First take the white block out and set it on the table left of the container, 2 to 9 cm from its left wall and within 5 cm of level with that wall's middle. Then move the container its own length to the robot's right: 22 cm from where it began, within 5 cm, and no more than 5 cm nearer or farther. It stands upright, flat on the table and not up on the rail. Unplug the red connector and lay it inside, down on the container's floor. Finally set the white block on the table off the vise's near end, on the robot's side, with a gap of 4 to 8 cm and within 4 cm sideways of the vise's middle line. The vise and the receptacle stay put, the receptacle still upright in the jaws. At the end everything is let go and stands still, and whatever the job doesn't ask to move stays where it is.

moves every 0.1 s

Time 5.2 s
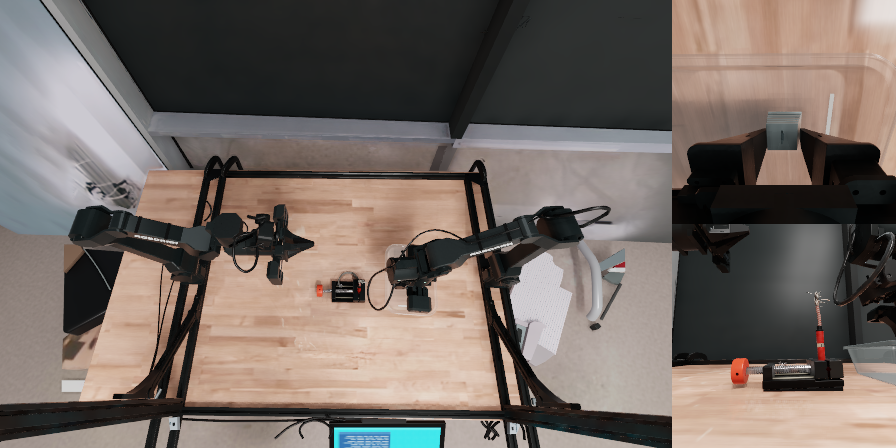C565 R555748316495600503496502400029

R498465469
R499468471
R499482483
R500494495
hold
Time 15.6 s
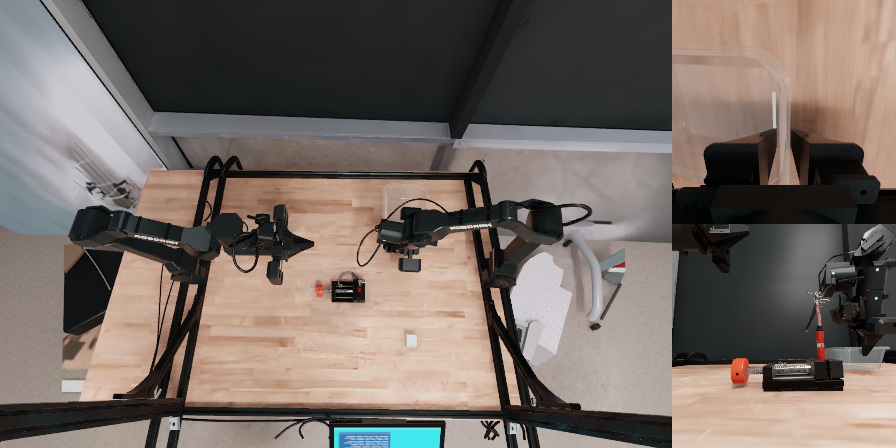C565 R554749354504593535498535406020

R499500500500500500519
hold
hold
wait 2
R500488495
R500475490500500501500
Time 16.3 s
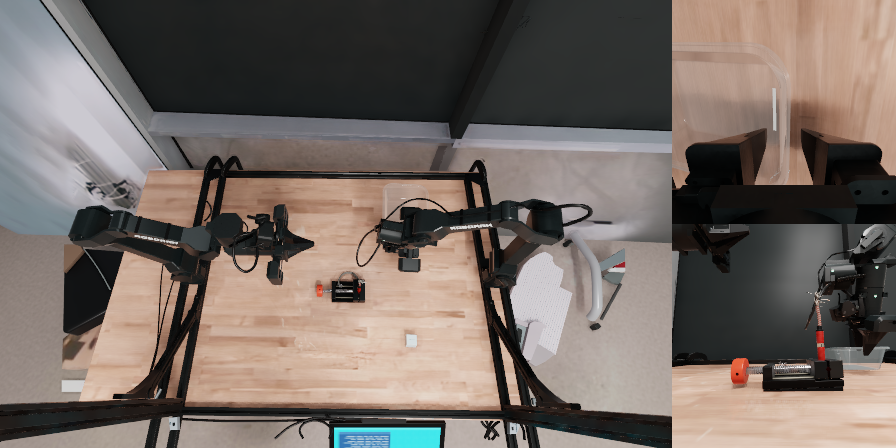C565 R553746353504593535499535406031

R496471484498498508500
R494475481496496513500
R490483481495495517500
R491489483495495517500
R490493484495495518500
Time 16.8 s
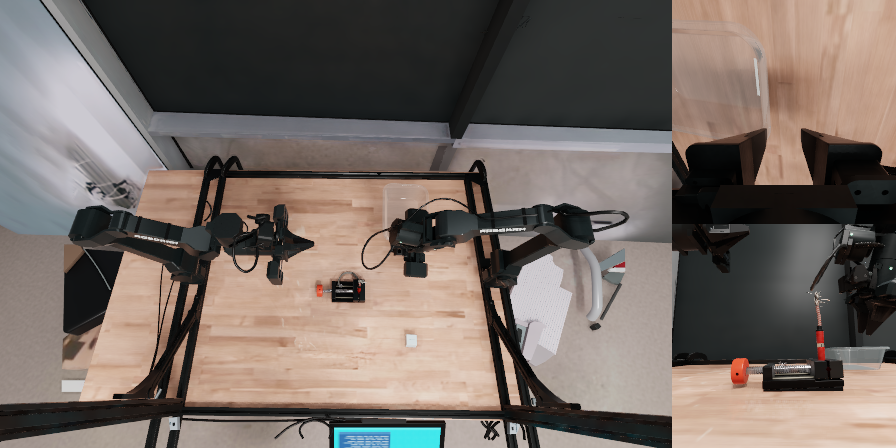C565 R550737344479594528497528404031

R489493482495494518500
R487495482494494518500
R486497481494494518500
R485499481494494518500
R484500480495495518500
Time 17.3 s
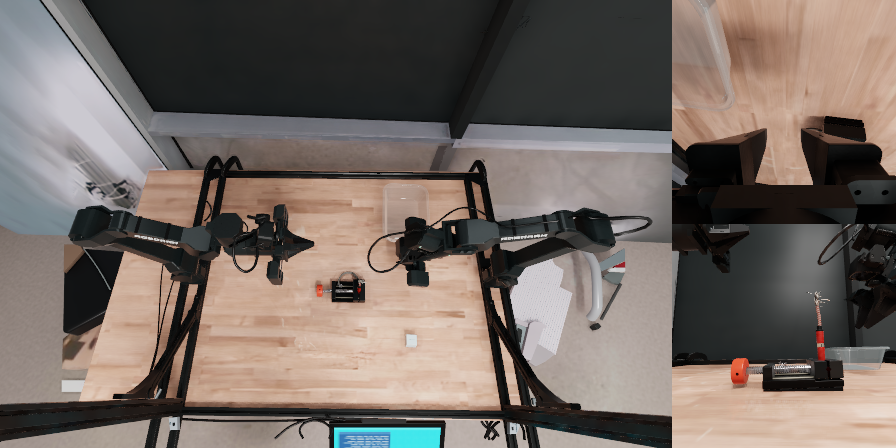C565 R543735335449585515500518402031

R482503479495495518500
R481505479495495518500
R481506480495495518500
R481506479494494518500
R489504487496497510500
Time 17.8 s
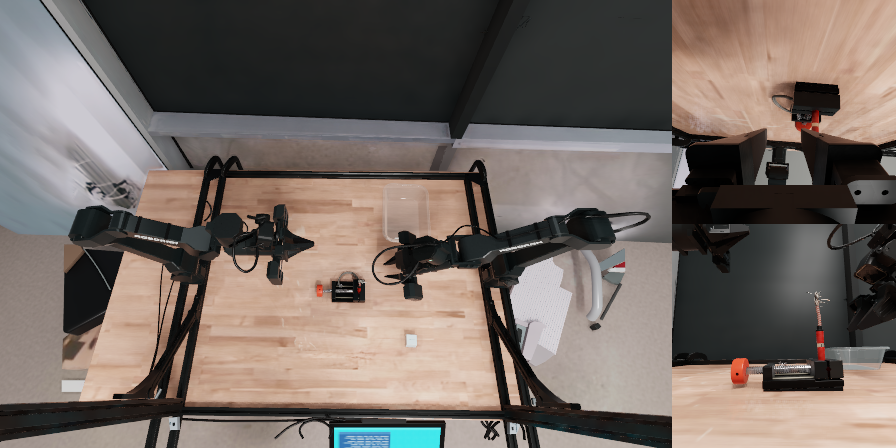C565 R534737325425566503505509401031

R490503489497498509500
R488504489497497510500
R488505487497497511500
R492501492498498507500
R495503494498498504505
